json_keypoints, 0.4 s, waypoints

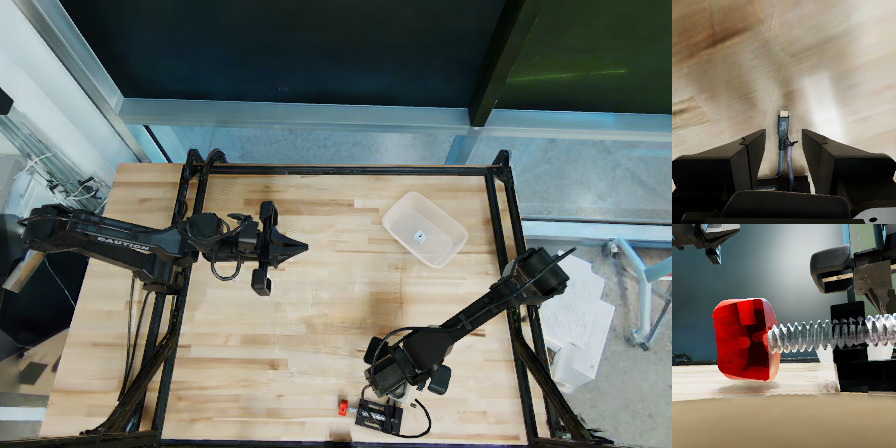R 321 203 35, 1 7 -100, -92 38 2, 32. Camera 470 299 1047, 1 -43 -90, -100 -1 -1
{"arm": {"points": [320.1, 195.1, 154.9, 345.3, 193.2, 34.8, 297.5, 213.0, 35.6]}}

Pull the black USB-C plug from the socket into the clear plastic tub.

{"arm": {"points": [320.8, 195.5, 130.3, 342.8, 194.4, 10.0, 299.1, 212.6, 11.2]}}
